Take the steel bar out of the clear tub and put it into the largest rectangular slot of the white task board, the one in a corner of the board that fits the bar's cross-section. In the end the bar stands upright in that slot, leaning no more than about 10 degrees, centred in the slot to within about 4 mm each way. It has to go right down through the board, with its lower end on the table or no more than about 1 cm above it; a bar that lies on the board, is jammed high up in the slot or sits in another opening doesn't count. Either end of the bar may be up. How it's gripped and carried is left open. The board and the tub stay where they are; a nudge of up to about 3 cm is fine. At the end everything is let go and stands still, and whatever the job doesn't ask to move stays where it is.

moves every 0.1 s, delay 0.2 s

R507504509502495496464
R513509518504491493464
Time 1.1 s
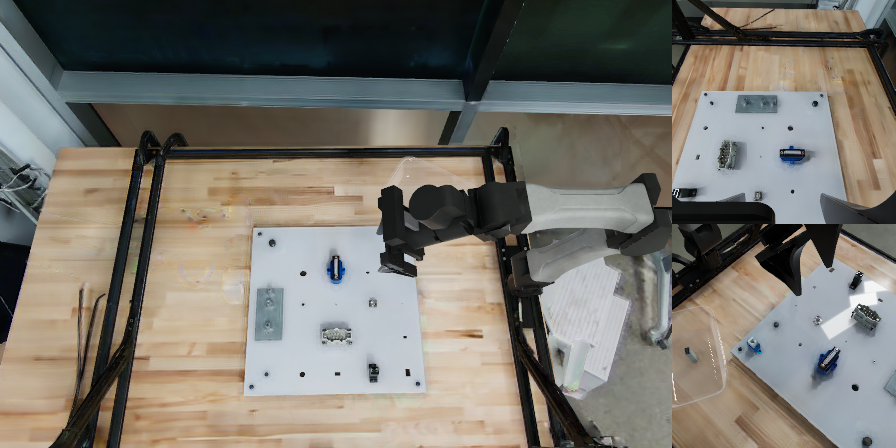C566 R524711329425566501500498600074

R521514528506486488478
R528519530508482484500
R531523528508478482506
R532527526508475480500
R533529525507475478500
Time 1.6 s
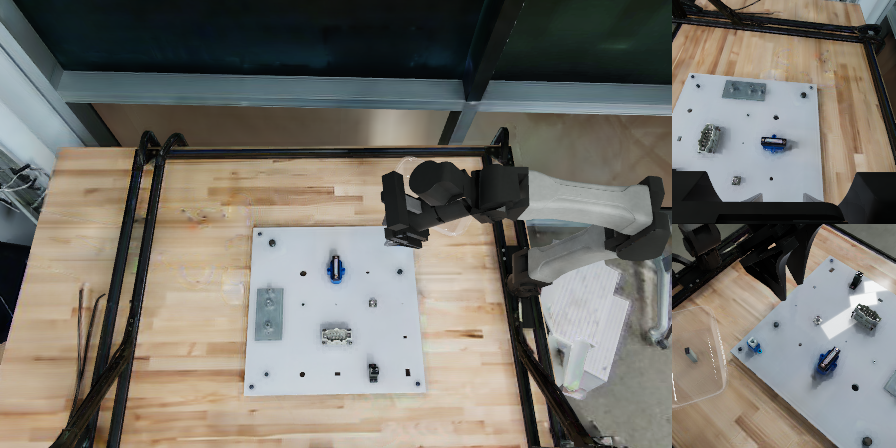C566 R529712340429570501492491599039

R534528525507474478500
R534526525507474479500
R535525526507474480500
R535525527506475480500
R534524528506475480500
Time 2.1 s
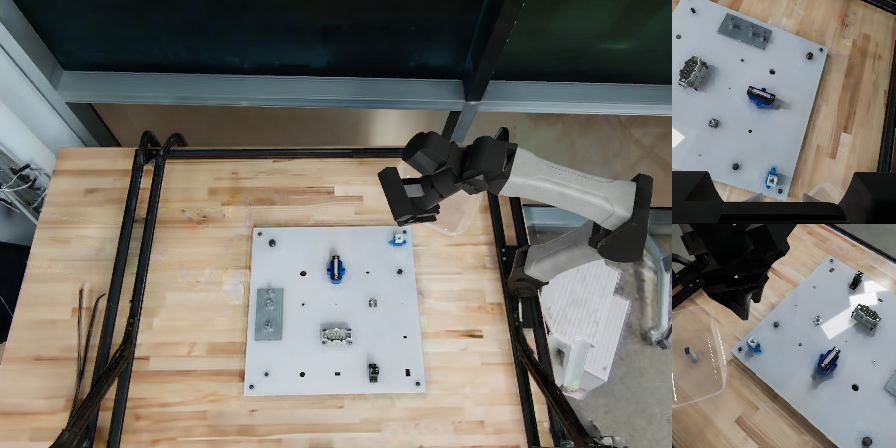C566 R539720353447585495466485593038

R533523528506475480500
R533523528506475480500
R533523530507476480500
R534523532508476480500
R525517522506482485500
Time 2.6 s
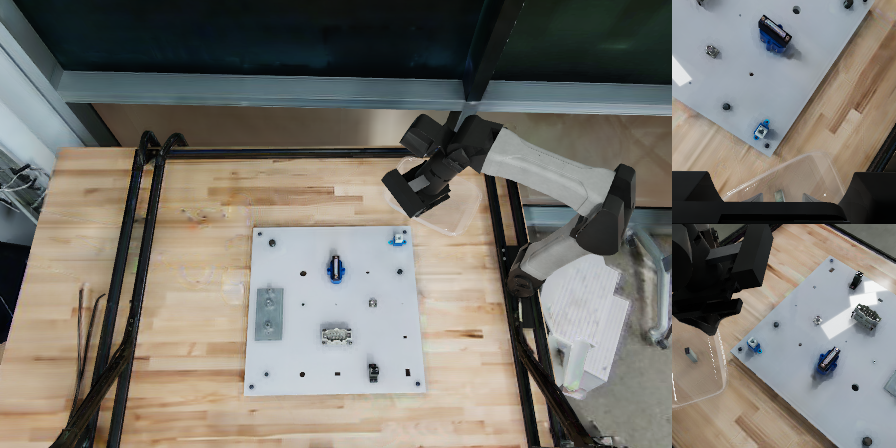C566 R549727366468594492441487580038

R523517520505483486500
R522518518504484486500
R523521518503486485500
R520520512502490487500
R519520508501491488500
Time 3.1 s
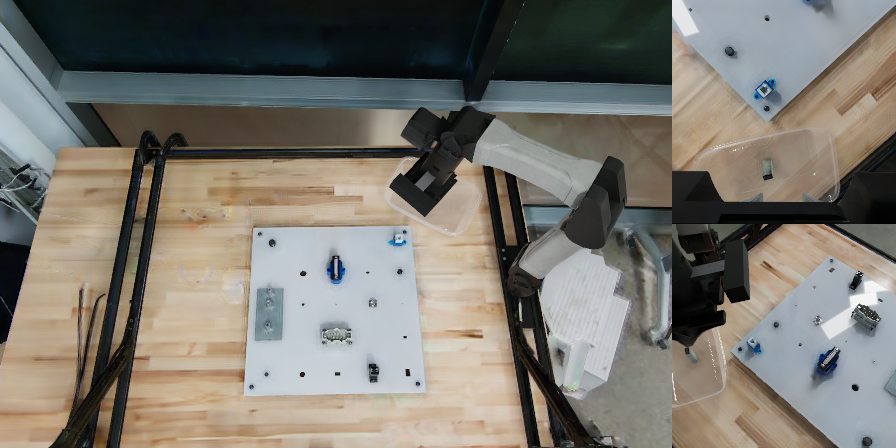C566 R556732376482598496425489565038

R517519506501492489500
R516519507501493489500
R514519507500493490500
R512517507500494491500
R511517507500495492500
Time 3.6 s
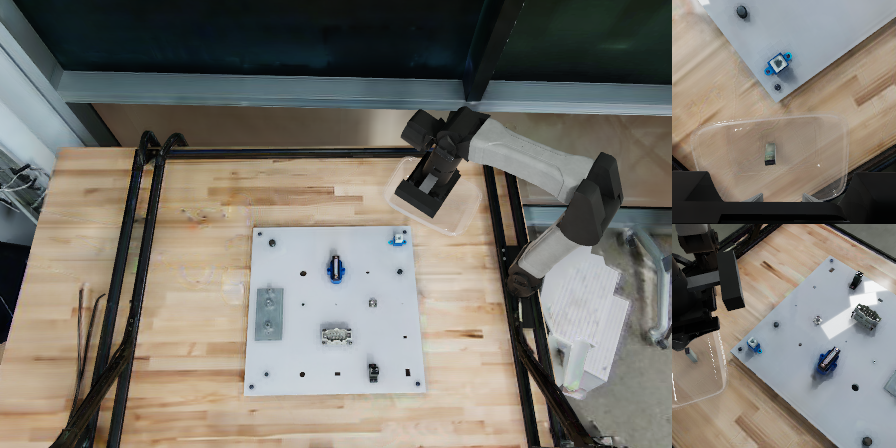C566 R560736380491600498418494557038

R511516506500495492500
R511517505500495492500
R510515503500496493500
R509513502499498494500
R508511501499499495500
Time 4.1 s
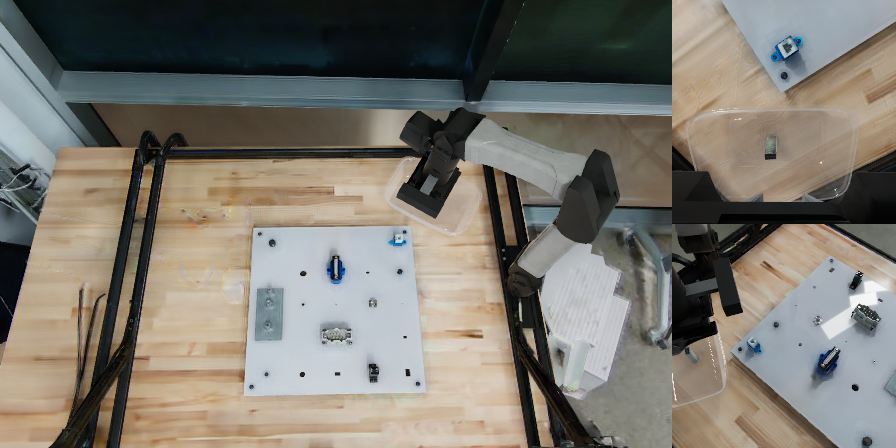C566 R562738382496600500415497552038

R508510500499499496500
R507510499498499496500
R508510498498500495500
R506508499498500496500
R505506499499500497500
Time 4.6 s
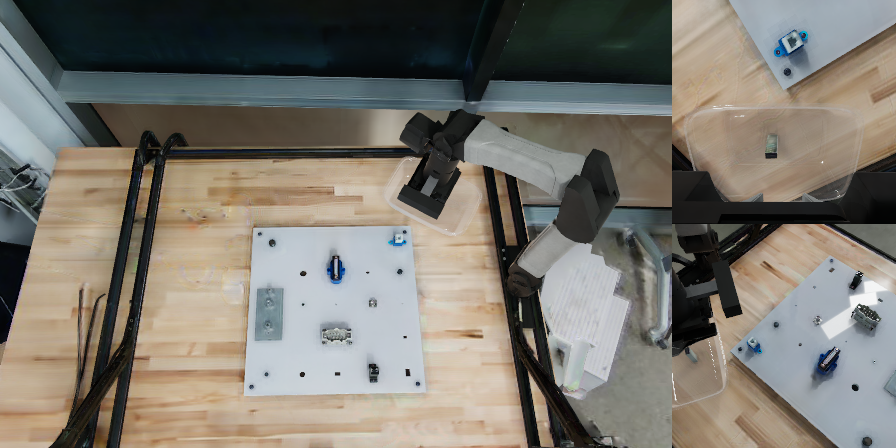C566 R562739383498600501414498551038

R504503498
R502501499
hold
hold
hold
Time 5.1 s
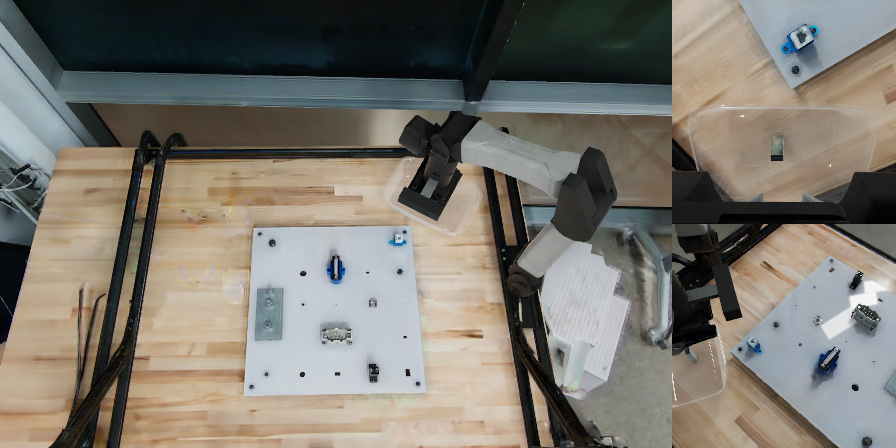C566 R564741383501600500414501551038

R501508495
R502517490500499500500
R502524490
R498520496
R492514502503500505500
R489506504504500506500
R490506504503500505500
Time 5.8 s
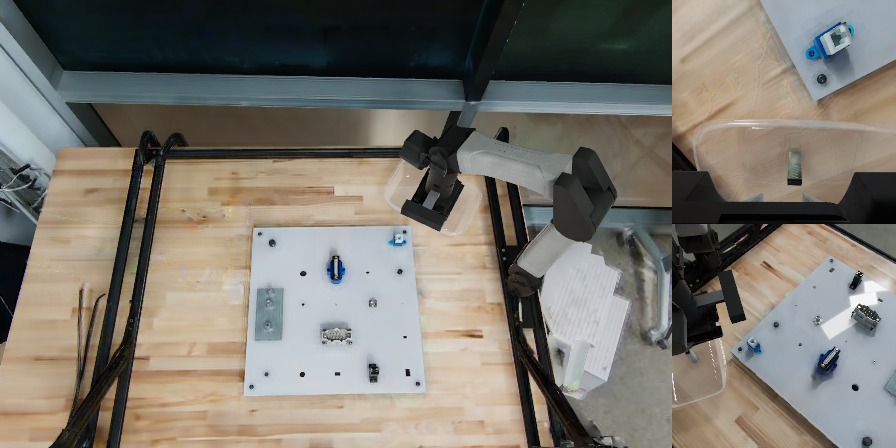C566 R567750379505600496414507550038

R492507503503500504500
R493508501502500503500
R494508501502500503500
R494508501
R494509501
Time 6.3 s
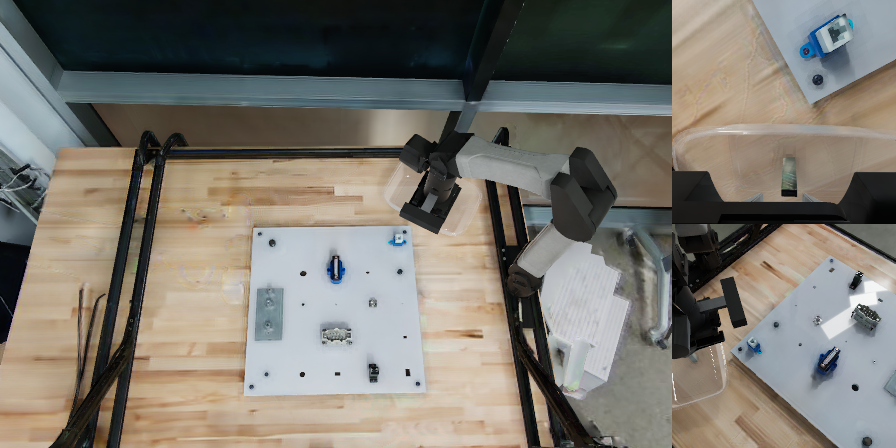C566 R566754380503600498413503550038

R494508501
R494505501
R494503501
R495502500
R496502499
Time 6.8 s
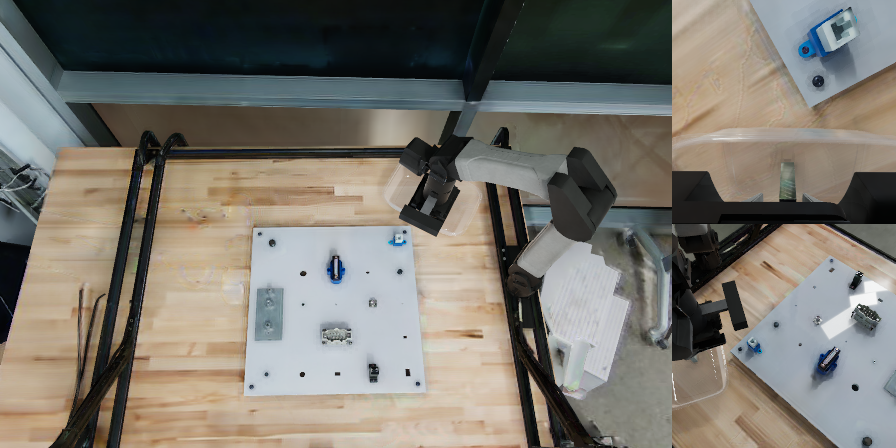C566 R566756380501600499413501550038

R497502499
R498501499
hold
hold
hold
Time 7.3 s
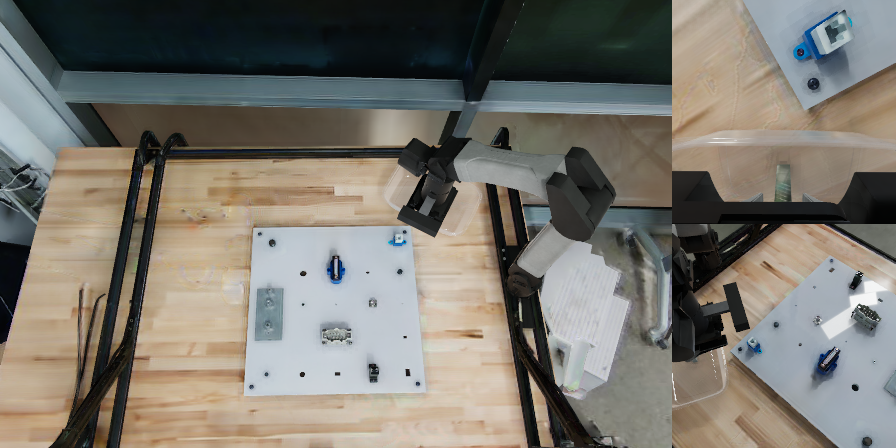C566 R565757380501600500413500549038

R500500500499500500461
R500500500499500500461
R500500500499500500476
R500499500500500500487
R500499500500500500487
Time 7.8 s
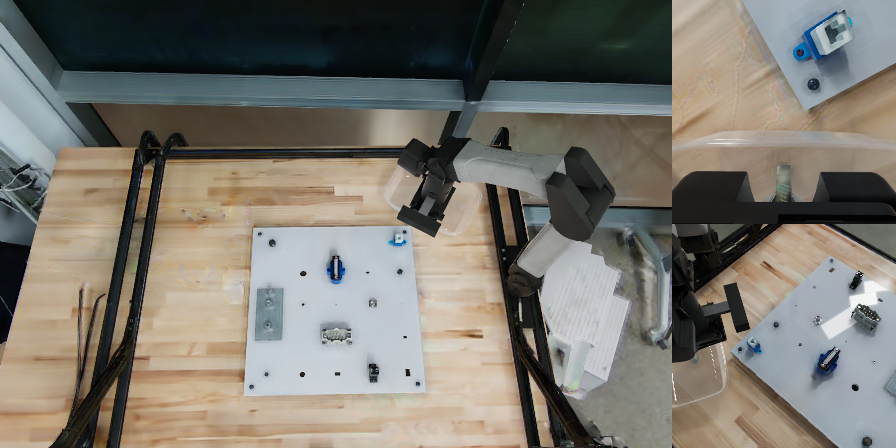C566 R565757380501600500413501550013

R500499500500500500487
R499484499
R499469497
R496450487
R494438474
R495446461501505502490
R500460455500510502490
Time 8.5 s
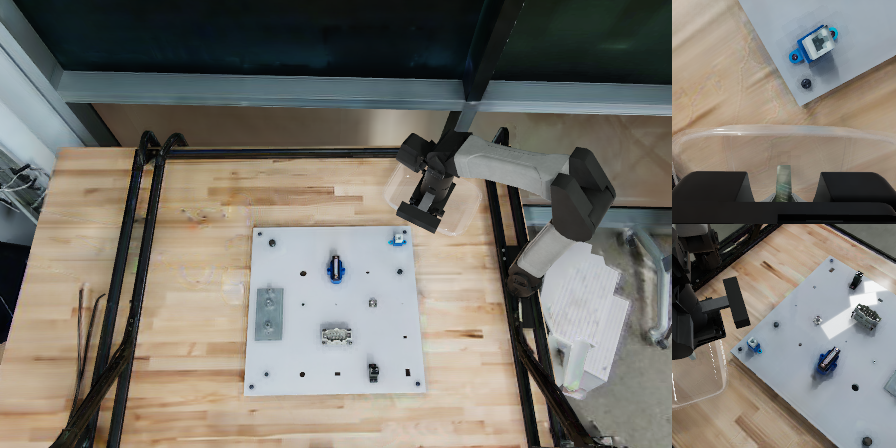C566 R563749379501600500413501549013

R504475453499516502490
R506484466498514501490
R501488467500516504490
R498490464500517505490
R496491457501518506490
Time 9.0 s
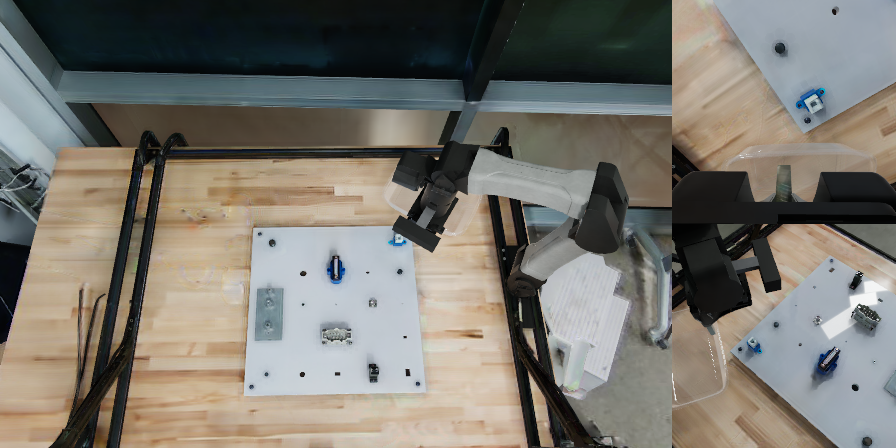C566 R560738364499600500417499555013

R498494466501515505490
R499496468501517506490
R497497467501519506490
R494497461502519507490
R494496469502516507490
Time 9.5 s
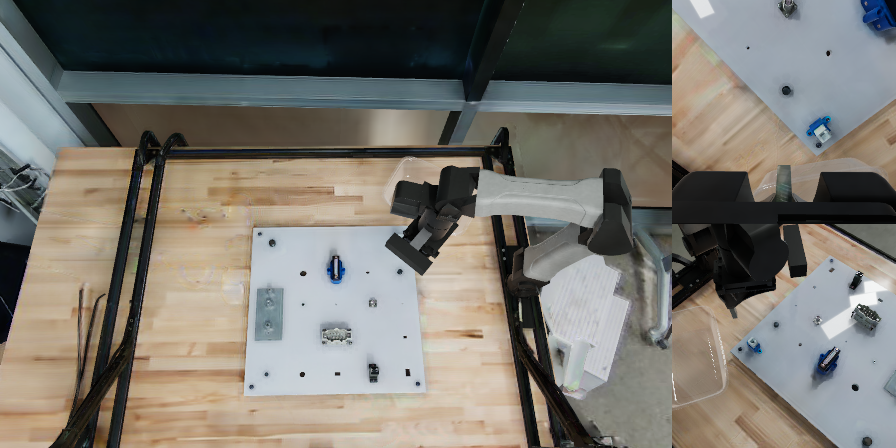C566 R558736349495600500426496567013

R495496471502517507490
R495496470502519508490
R493496464503520508490
R493496471502516507490
R492496472502517508490
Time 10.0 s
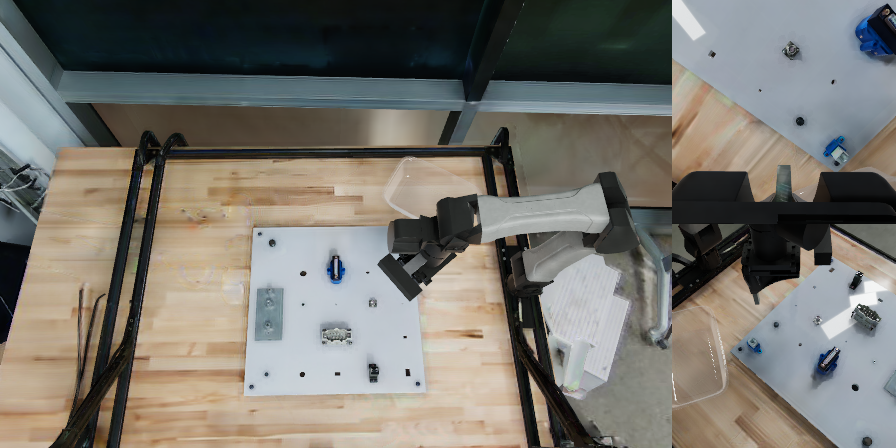C566 R555736334491600502438493578013

R489495470502519508490
R486495463503519508490
R486495469501516508490
R486495470501517509490
R487494468501519509490
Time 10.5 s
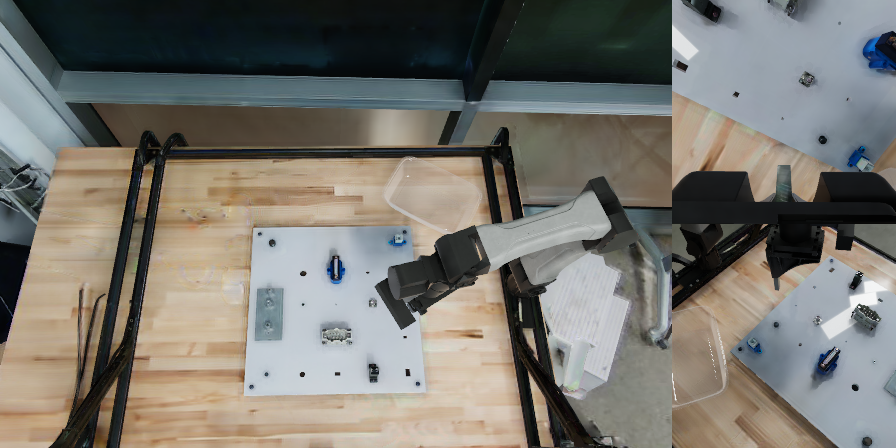C566 R553737319488599506450489586013

R485494462502519509490
R487495469501515508490
R488495470501517508490
R488494469501518508490
R486494462502519509490
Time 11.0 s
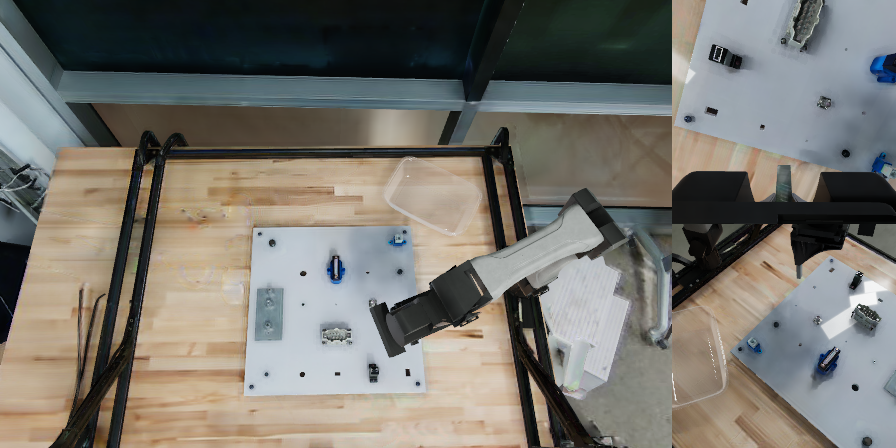C566 R550737305483598509465485593013

R490495469501515507490
R492497471501516506490
R492498471502517506490
R490498467502517507490
R492498472502514506490
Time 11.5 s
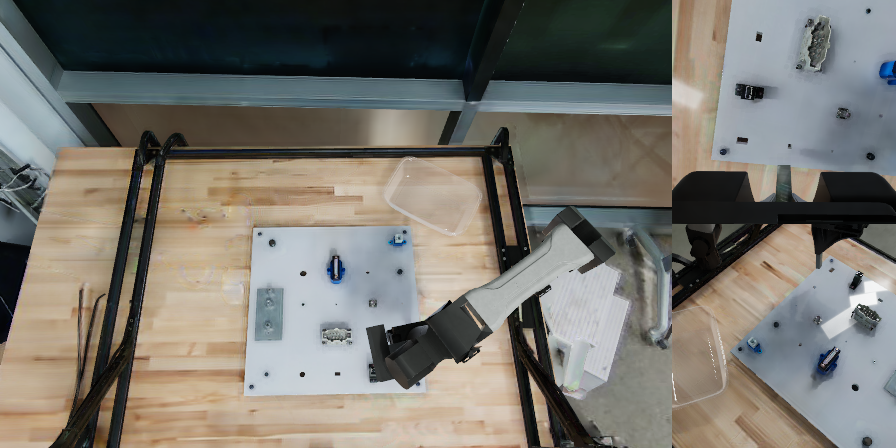C566 R546737291479597513483483597013

R495505482501511505490
R496509493502509504490
R496513496502507503490
R495515496501505503490
R496515496501503503490
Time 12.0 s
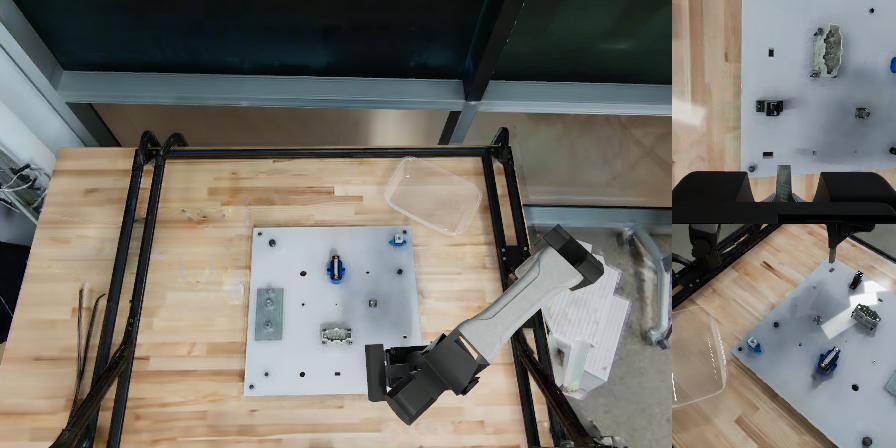C566 R544740281477596517496482598013

R497512496501502503490
R496510496501501503490
R496509496501501503490
R496510497501502503490
R497509498
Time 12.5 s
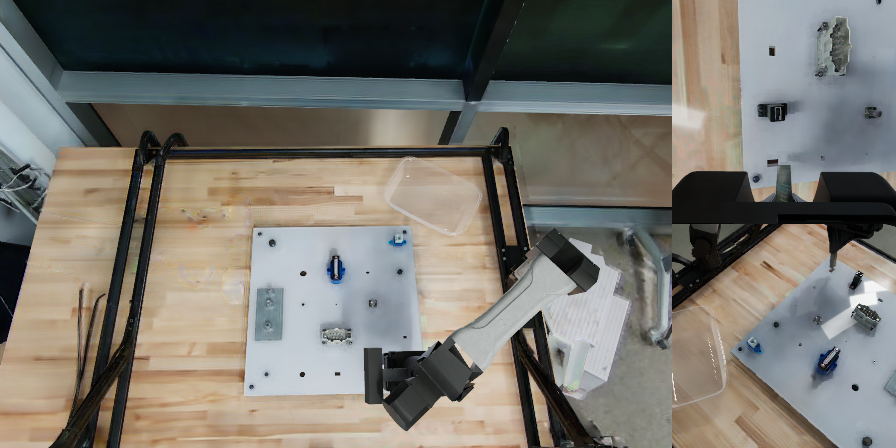C566 R543744279477596518499481598013

R497507499
R497504500
R498502500
R498502501
R499502501
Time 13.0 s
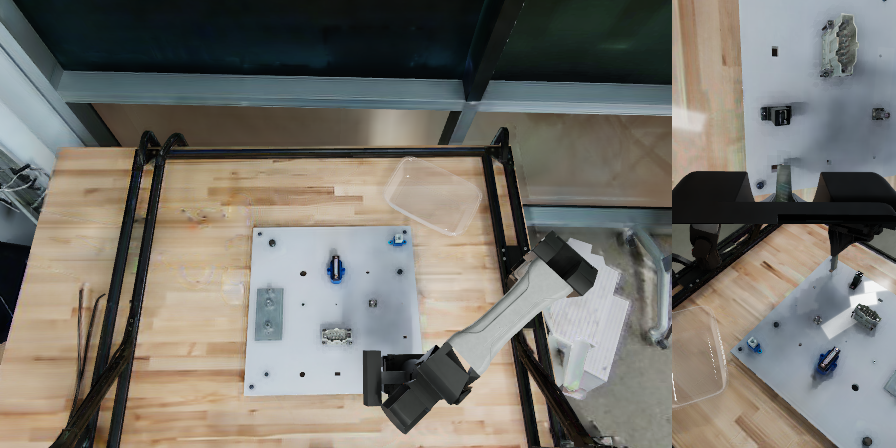C566 R543746278476595518501481598013

R499501501
hold
hold
hold
hold
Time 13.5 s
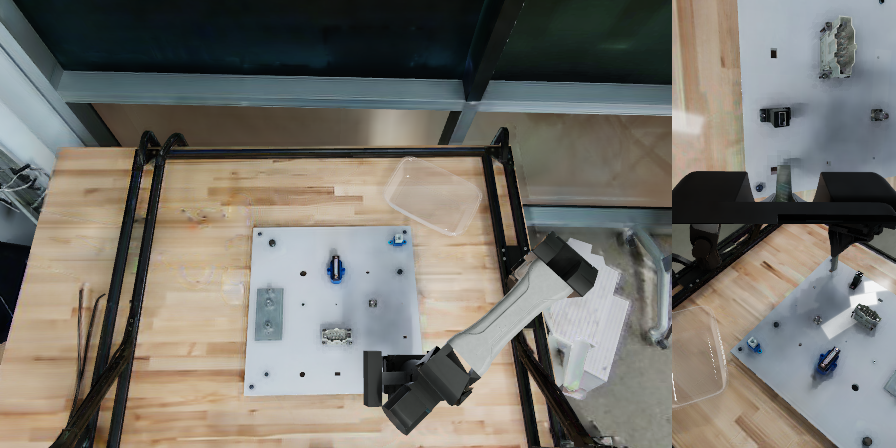C566 R543747278475595519501480598013

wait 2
R502505499501499498490
R504510499502498497490
R504512498503498496490
R503512499502499497490
R501509499502499497490
R500507500
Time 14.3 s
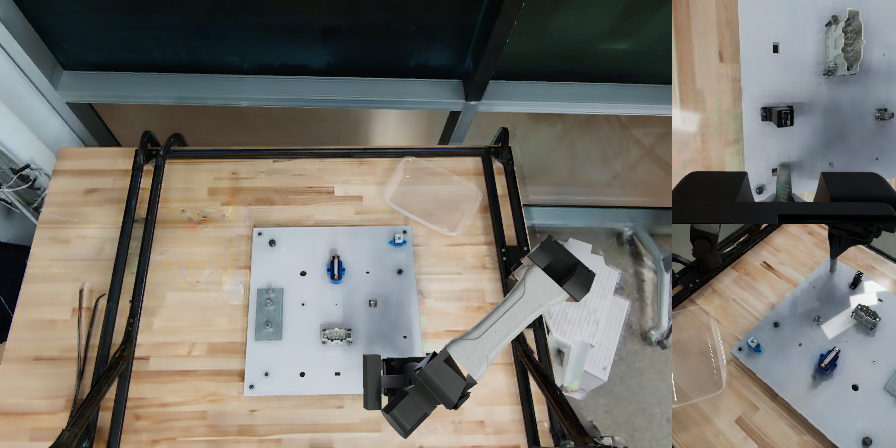C566 R543750278477595521500478598013

R503509499502499497490
R506510499503498496490
R510510498504497495490
R514511496504496493490
R517511493503495492490
R519511490502494493490
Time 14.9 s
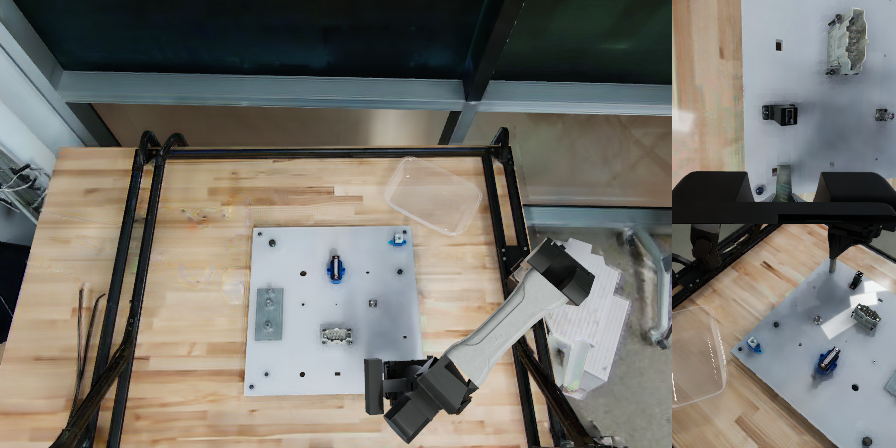C566 R544750278476594524498475597013

R519509487500494494490
R521508485499494493490
R519508487495499491490
R518508488492504489490
R518508488488508488490
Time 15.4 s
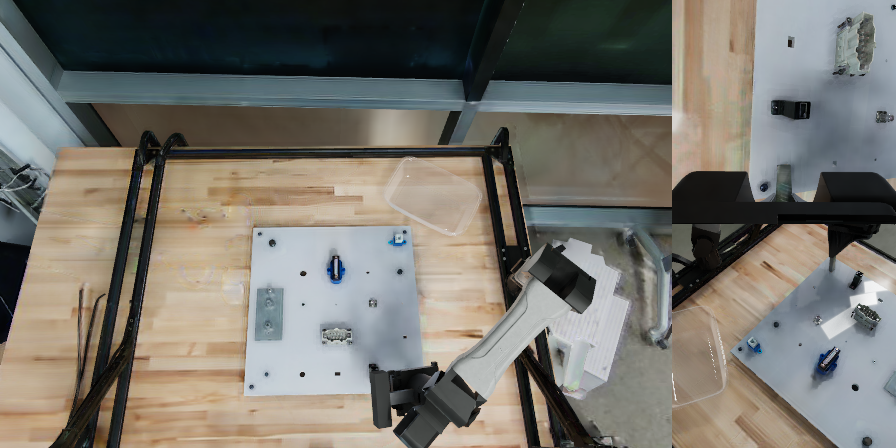C566 R545751276472592528493469595013

R517508488486511487490
R513508490482509483490
R510509492480506480490
R506510495479503478490
R503511497480500479490
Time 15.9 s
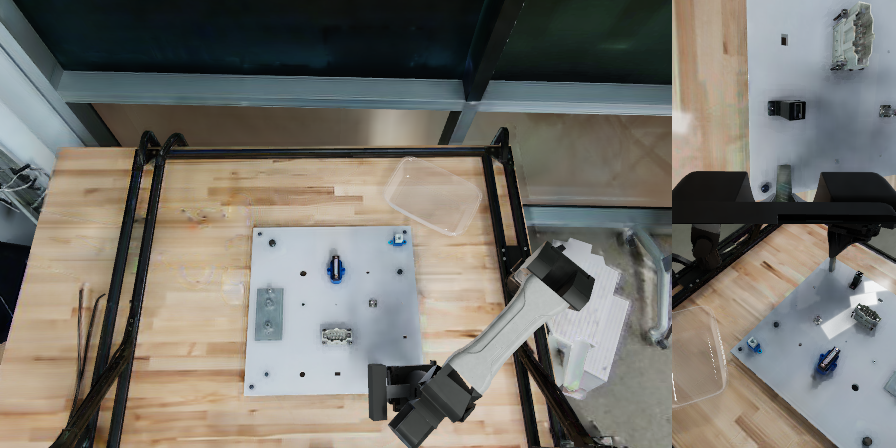C566 R545751276477594524500476597013

R503512497484498482490
R503513498488497486490
R502513498491498489490
R501514499492498490490
R501512499494498491490
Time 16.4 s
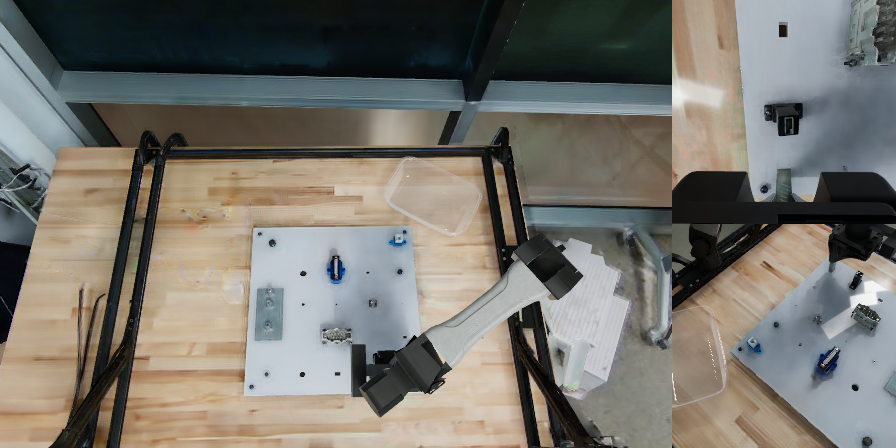C566 R543752278493600507500493600013

R502508499494498494490
R502505499495498496490
R501505500496499497490
R501504500497499497490
R502503500497499498490
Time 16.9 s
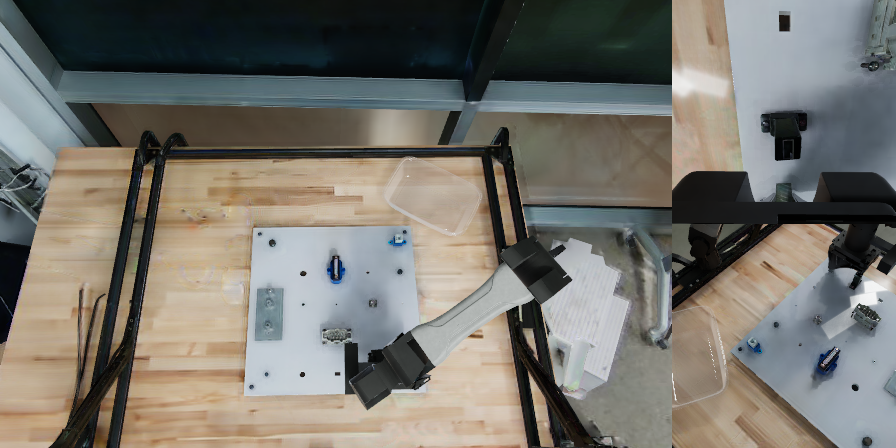C566 R543757278499600503499497600013

R502502500497499498490
R502503500497499498490
R502502500498499498490
R502502500498499498490
R502502500498499498490
R502502500
R502502499
R502502499
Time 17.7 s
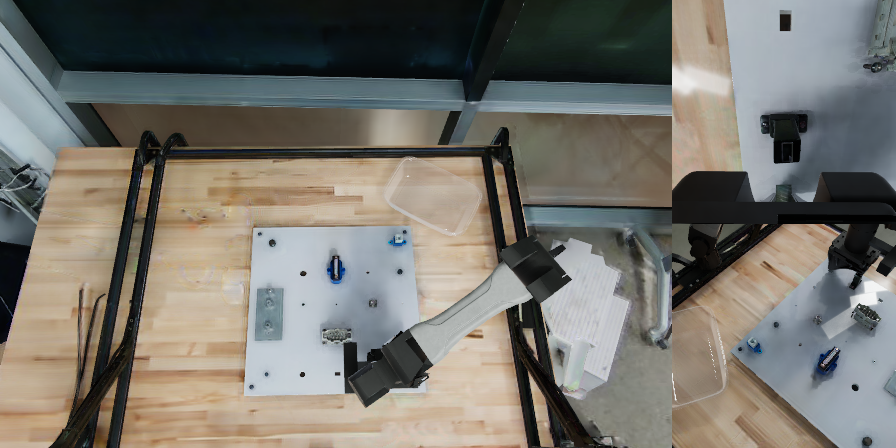C566 R543757278500600501498499600013

R502502499
R502502499499500499525
R502502499499500499525
R502502499499500499524
hold
R498497499
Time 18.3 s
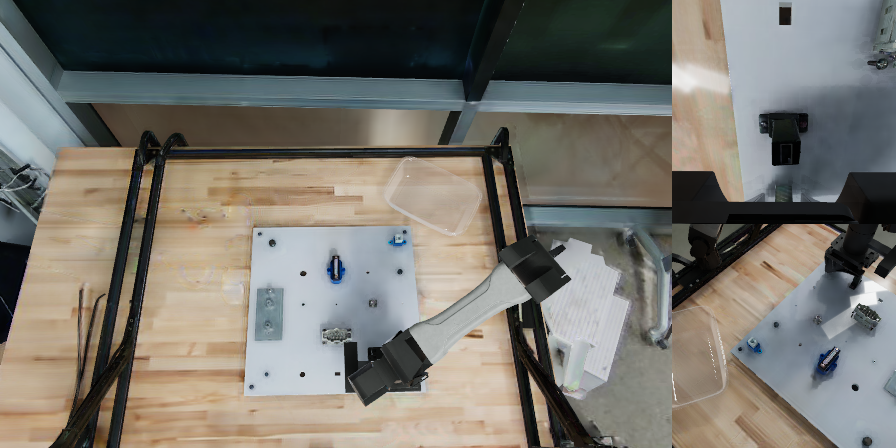C566 R544758278502600501498499600037

R497497499
R497498499
R497485500
R497473499
R498452500
R501437502
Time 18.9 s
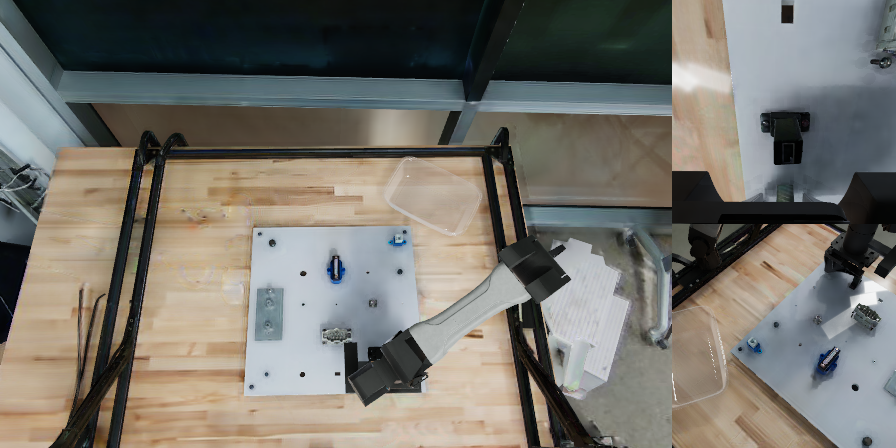C566 R543757278501600500498500600039

R506450505
R510468507
R514486510503500496500
R512491508502500497500
R507492506
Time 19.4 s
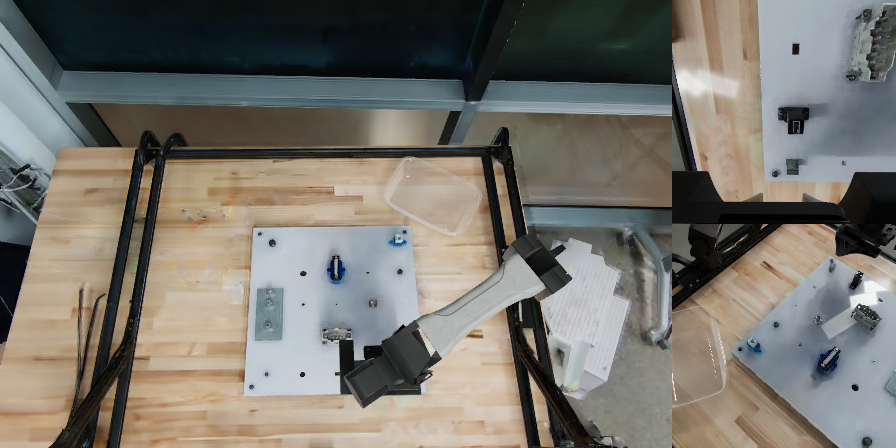C566 R540743276499600499498501600039

R504492504
R503492503
R502493502
R501495502
R501498501
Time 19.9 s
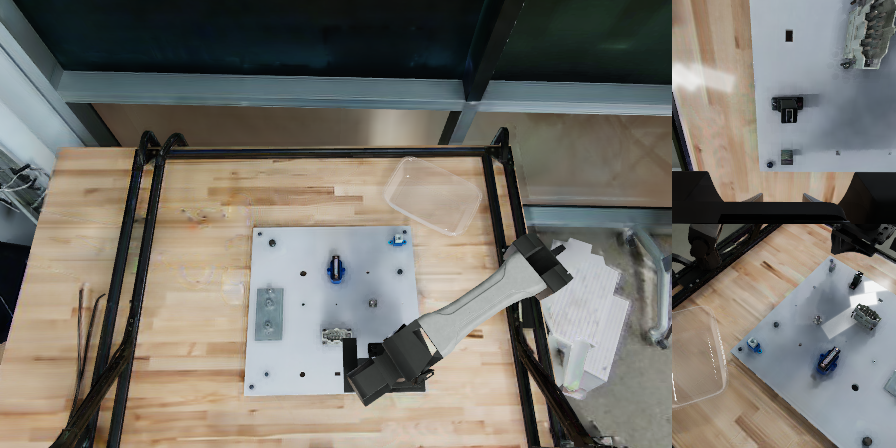C566 R542741277501600500498500600039

hold
R500502500
R501502500
R500502500
R500502500
hold
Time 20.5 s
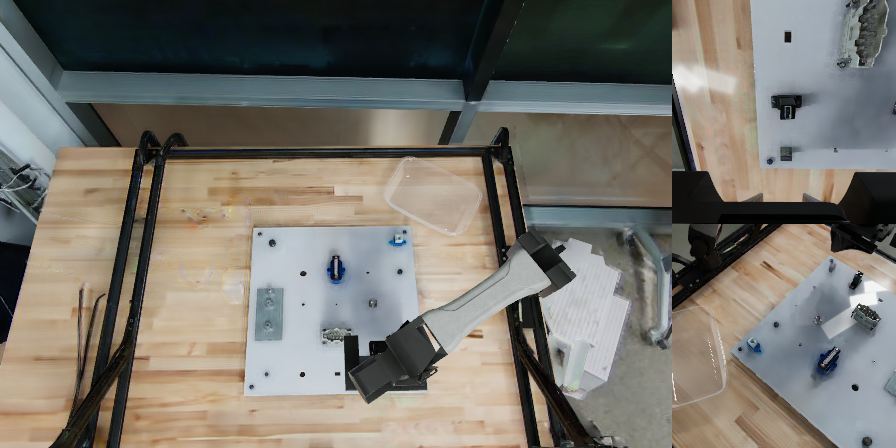C566 R543740278500600499498501600039

hold
hold
hold
hold
hold
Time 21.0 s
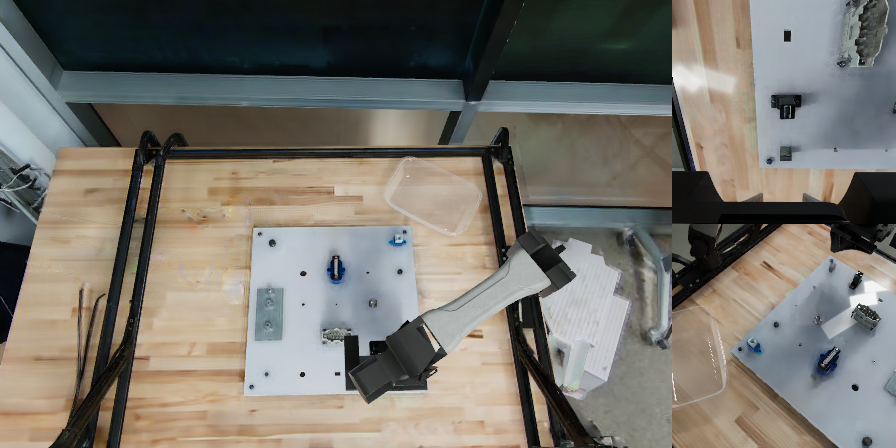C566 R543740278501600499498501600039

hold
hold
hold
hold
hold
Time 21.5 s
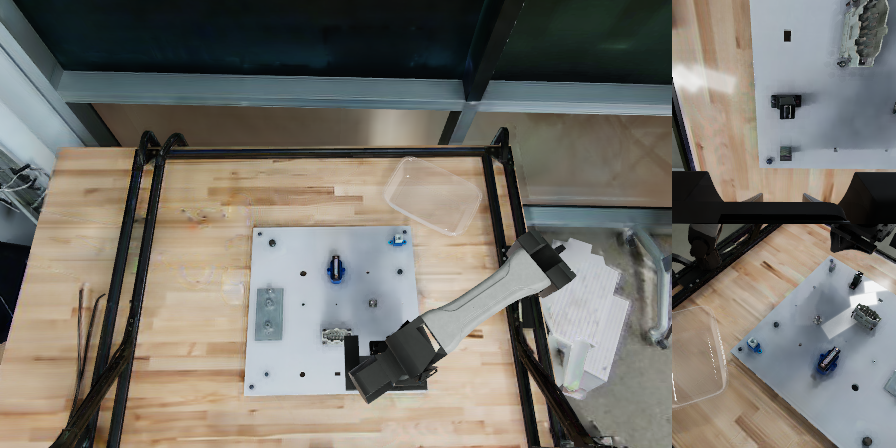C566 R543740278501600499498501600039

hold
hold
hold
hold
hold
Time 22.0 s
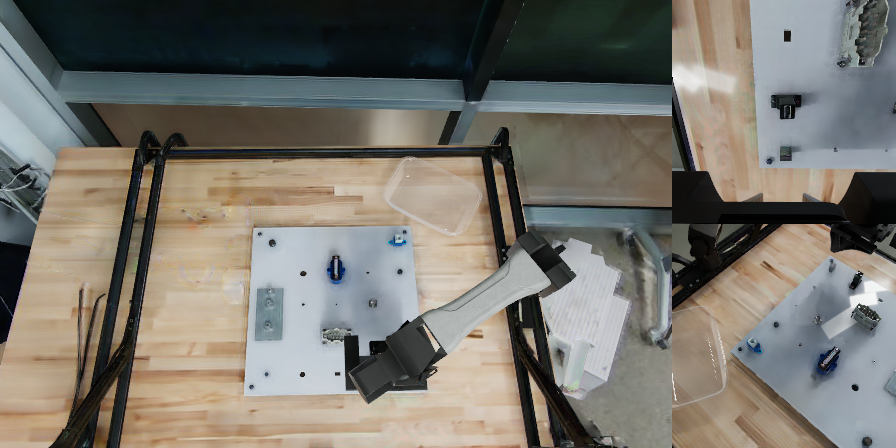C566 R543740278501600499498501600039

done
